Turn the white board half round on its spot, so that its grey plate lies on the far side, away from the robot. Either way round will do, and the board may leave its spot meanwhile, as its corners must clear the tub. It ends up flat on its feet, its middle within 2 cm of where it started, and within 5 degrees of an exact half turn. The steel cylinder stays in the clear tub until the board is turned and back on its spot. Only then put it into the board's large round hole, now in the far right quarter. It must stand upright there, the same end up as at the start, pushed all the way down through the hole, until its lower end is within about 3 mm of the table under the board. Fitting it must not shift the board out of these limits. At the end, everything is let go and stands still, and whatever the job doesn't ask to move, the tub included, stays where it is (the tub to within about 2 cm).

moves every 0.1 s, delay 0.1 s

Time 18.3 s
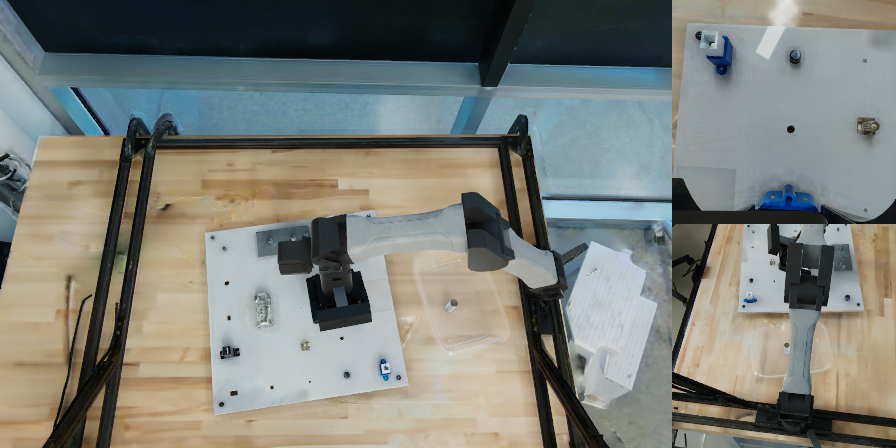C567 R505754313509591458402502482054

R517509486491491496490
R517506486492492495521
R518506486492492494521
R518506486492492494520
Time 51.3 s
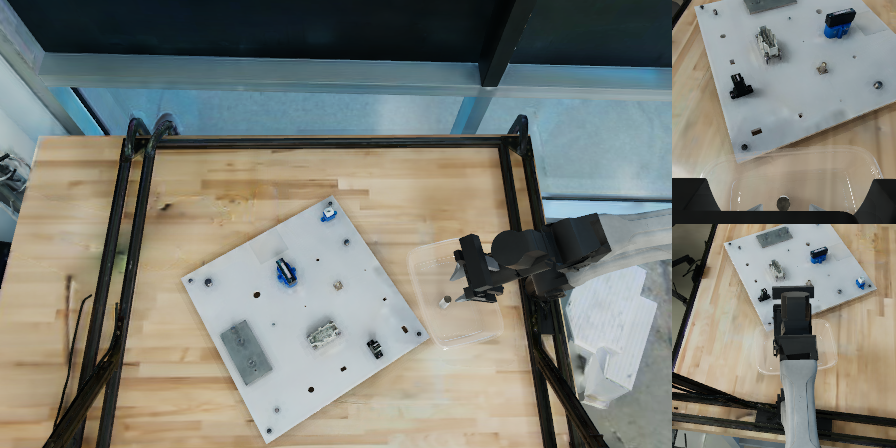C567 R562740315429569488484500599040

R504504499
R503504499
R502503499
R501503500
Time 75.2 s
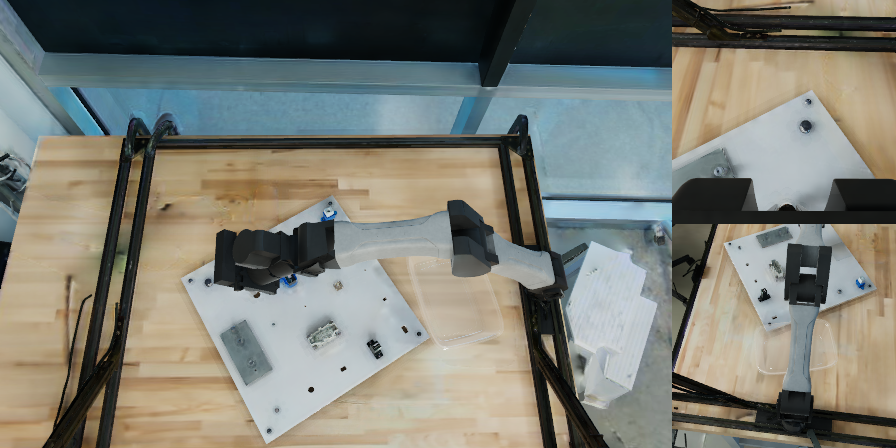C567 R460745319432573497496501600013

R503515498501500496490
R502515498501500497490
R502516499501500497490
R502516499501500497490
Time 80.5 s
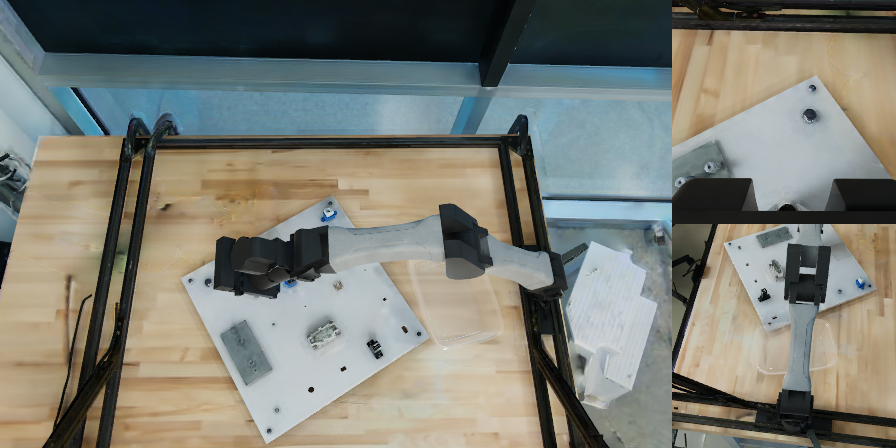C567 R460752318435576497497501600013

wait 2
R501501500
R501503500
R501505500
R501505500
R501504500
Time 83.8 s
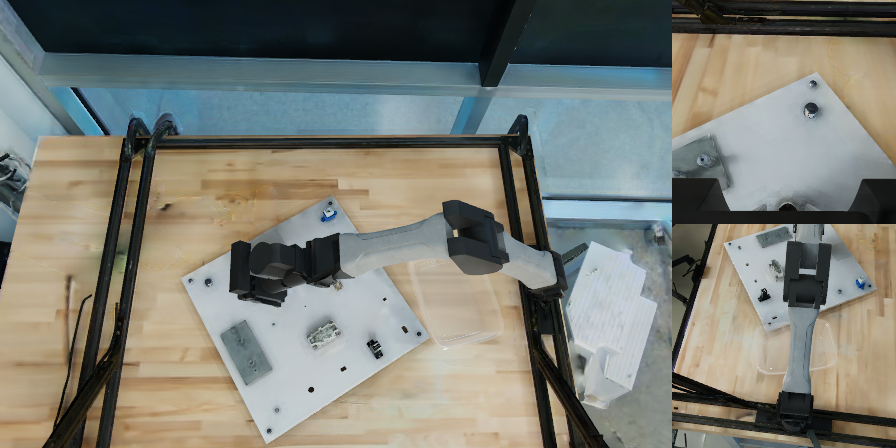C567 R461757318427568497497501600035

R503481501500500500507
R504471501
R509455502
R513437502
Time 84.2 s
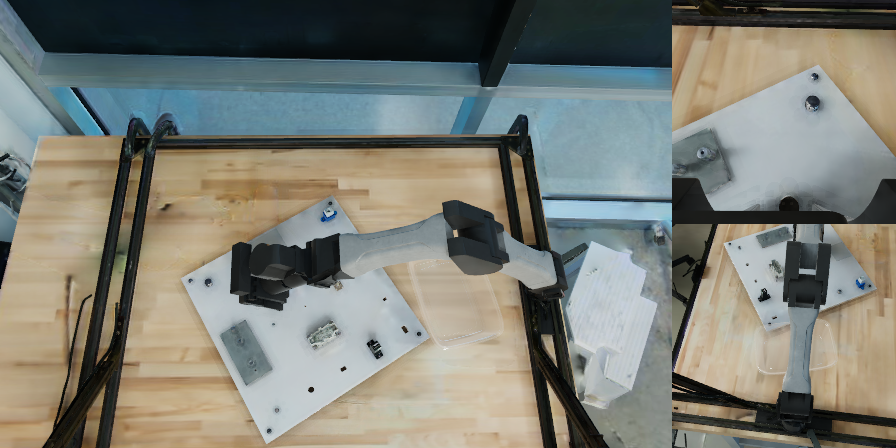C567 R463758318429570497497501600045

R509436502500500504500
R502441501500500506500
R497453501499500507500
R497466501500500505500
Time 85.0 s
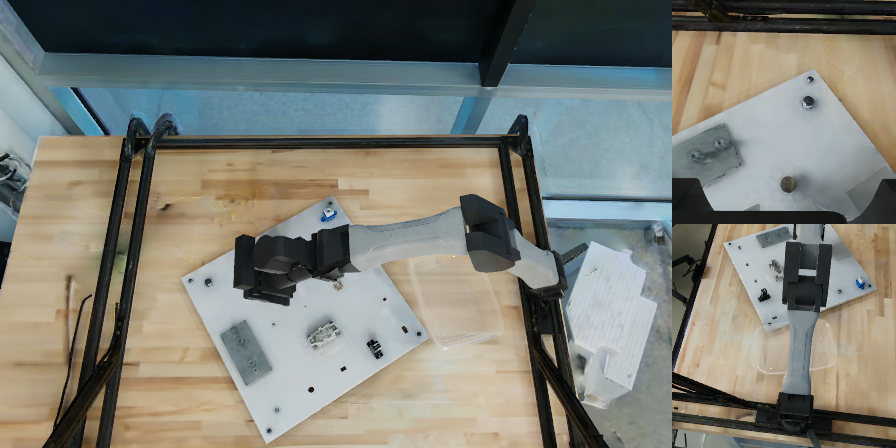C567 R467748318430572497497501600045

R496480501500500505500
R498492501
R499504501
R499509501
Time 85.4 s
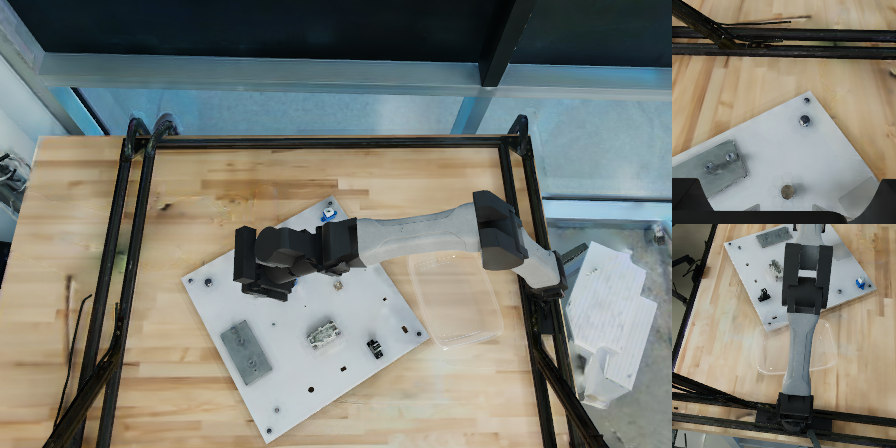C567 R466740318426568497497501600045

R499509501
R499509501
R499509501
R499509500
R499509500
R500509500
R500509500
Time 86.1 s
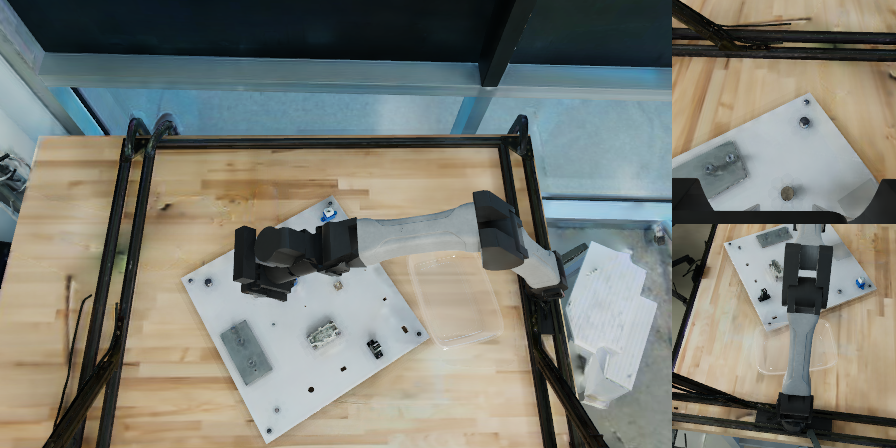C567 R465740318426567497496500600045

R501509500
R502508500
R502504500
R501502500
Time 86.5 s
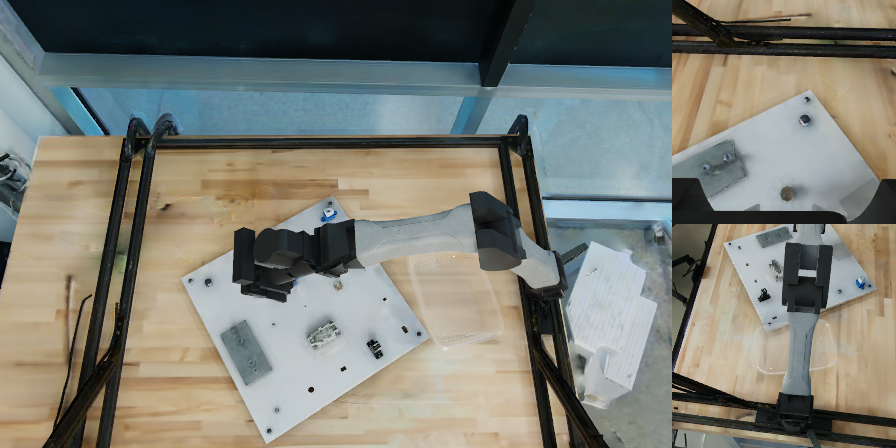C567 R465742318427568497497500600045

hold
hold
hold
hold
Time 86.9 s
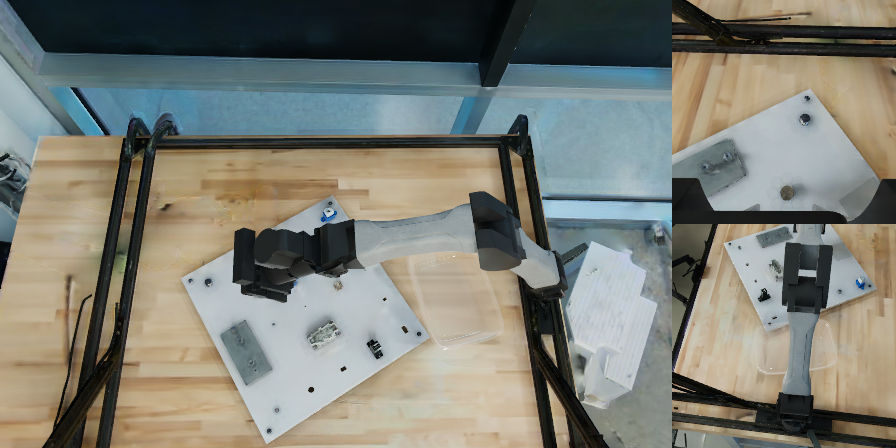C567 R465742318427568497497500600045

hold
hold
hold
hold
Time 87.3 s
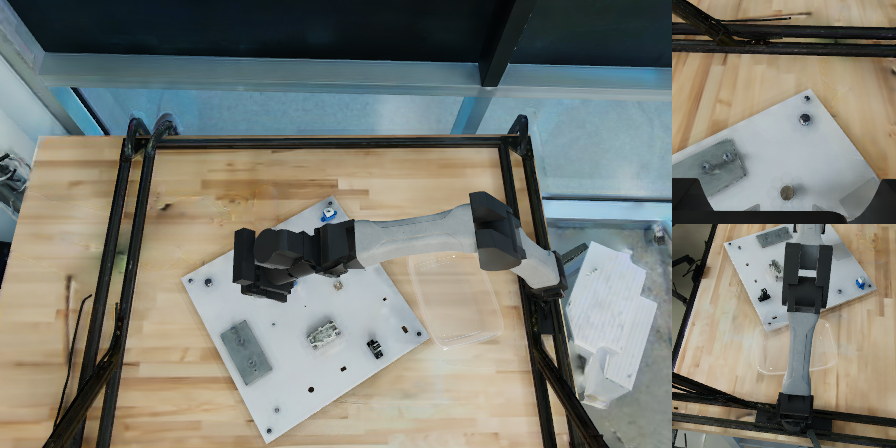C567 R465742318427568497497500600045

hold
hold
hold
hold
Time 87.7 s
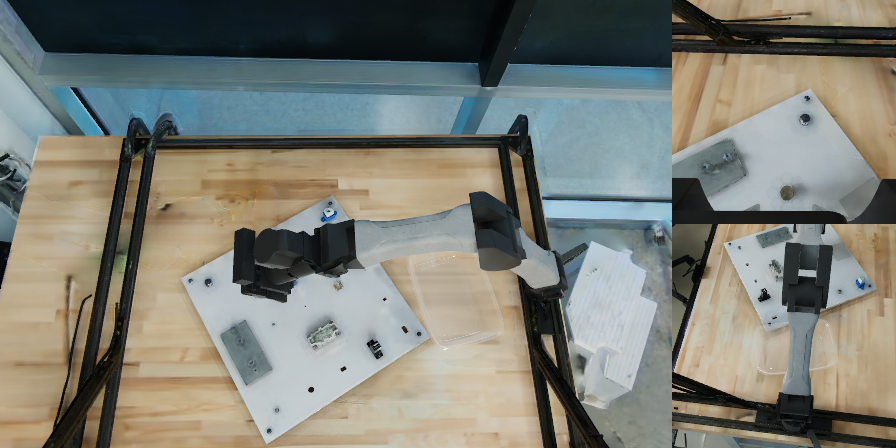C567 R465742318427568497497500600045

done
